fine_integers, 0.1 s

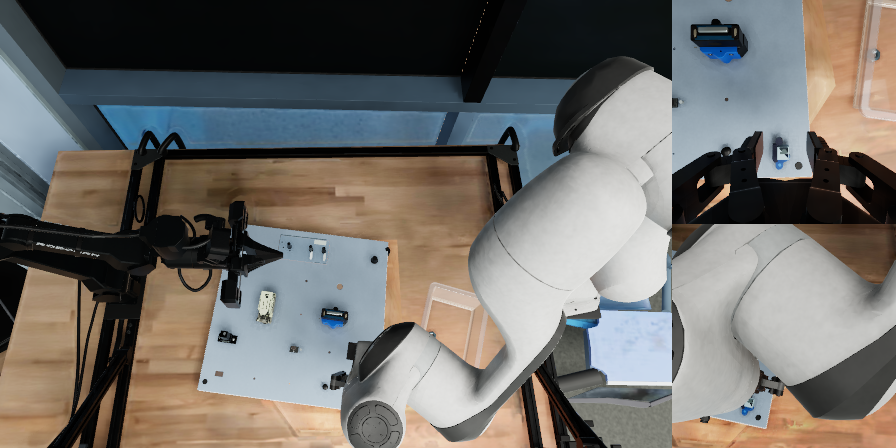R 381 218 121, -5 -27 -96, -99 15 1, 40. Camera 450 305 1070, -1 -40 -92, -100 0 1
38146,21797,12100,19040,-22127,2553,3974

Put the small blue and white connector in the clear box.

38558,22979,10817,18918,-22033,2750,3982
